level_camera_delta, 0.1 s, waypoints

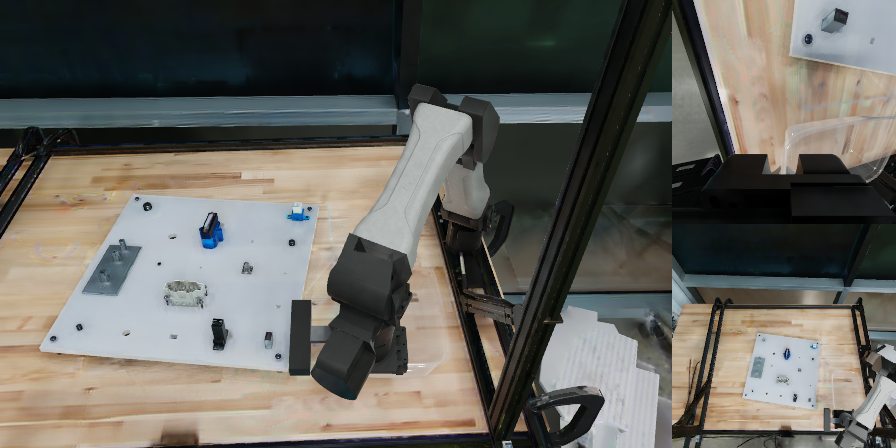R 82 670 461, -1 97 26, 0 -26 97, 6. Camera 727, 0 66 75, 100 0 0

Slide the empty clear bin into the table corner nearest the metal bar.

R504505482499501499494
